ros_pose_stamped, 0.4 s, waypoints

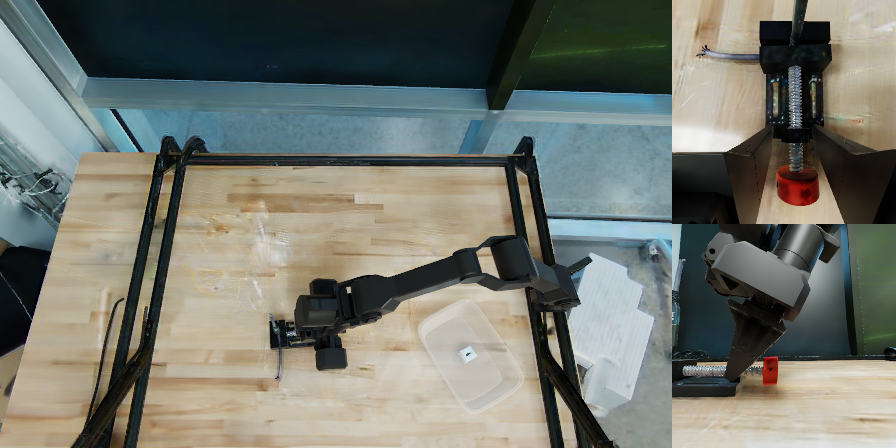R 522 86 26, 44 6 -90, 12 -99 0, 35. Camera 469 306 1045, 1 -43 -90, -100 -2 0
pose: {position: {x: 0.5223, y: 0.0860, z: 0.0256}, orientation: {x: -0.972, y: -0.059, z: -0.228, w: 0.015}}
gripper: {position: 0.0355}

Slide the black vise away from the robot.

pose: {position: {x: 0.5224, y: 0.0853, z: 0.0337}, orientation: {x: -0.972, y: -0.059, z: -0.228, w: 0.014}}
gripper: {position: 0.0762}
